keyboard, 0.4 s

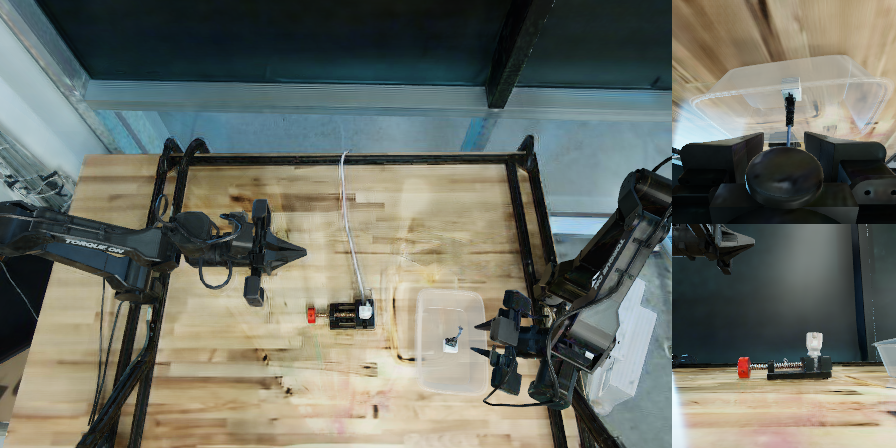R 272 935 182, -63 75 21, -28 4 -96, 40. Camera 1038, -1 91 43, 100 2 0

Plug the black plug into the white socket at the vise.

> a2 f9 x1
